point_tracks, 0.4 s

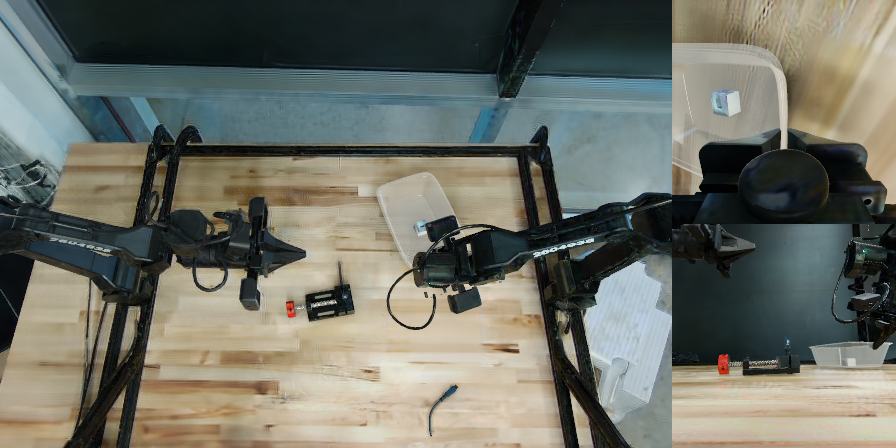R 224 80 1026, -13 1 99, 30 95 3, 6. Camera 1029, -1 -42 -91
0: (463.5, 266.0, 0.907)
1: (439.9, 255.8, 1.025)
2: (443.4, 267.2, 1.026)

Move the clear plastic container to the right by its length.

0: (463.0, 265.0, 0.910)
1: (439.9, 256.2, 1.028)
2: (442.6, 265.2, 1.029)
